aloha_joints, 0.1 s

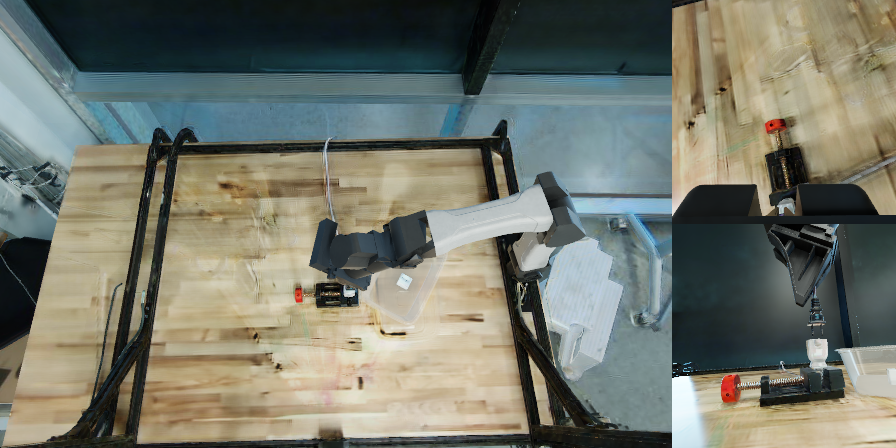R joints 8 102 88 -41 7 20, 429 53 139, 58 -5 -81, -21 -97 -9, 3. Camera 450 305 1041, -1 -39 -92, -100 2 0
[0.137, 1.779, 1.532, -0.715, 0.126, 0.342, 0.04]

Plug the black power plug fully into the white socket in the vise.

[0.138, 1.785, 1.528, -0.711, 0.129, 0.341, 0.00]
